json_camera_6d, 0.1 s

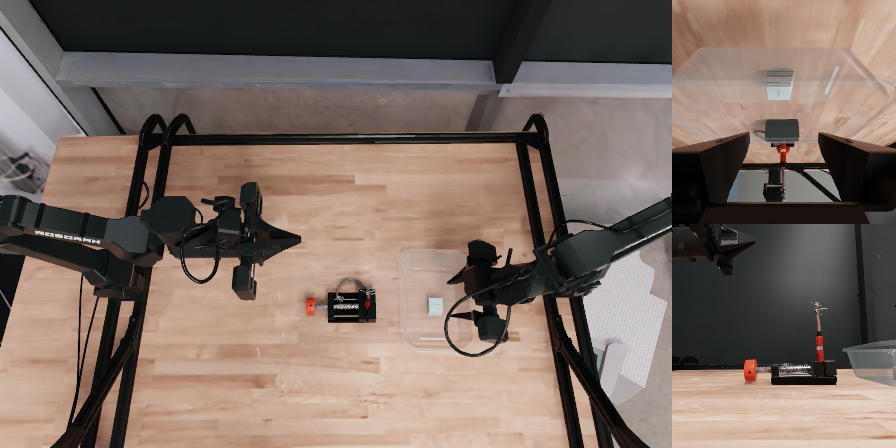R 232 145 946, -67 31 67, 0 91 -42, 62. Camera 1012, 0 -41 -91
{"arm": {"position": [0.232, 0.145, 0.946], "rotation": [0.740, 0.284, 0.610, -0.004, 0.909, -0.418], "gripper": 0.062}}

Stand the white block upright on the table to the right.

{"arm": {"position": [0.225, 0.149, 0.956], "rotation": [0.829, 0.235, 0.507, -0.004, 0.910, -0.415], "gripper": 0.062}}
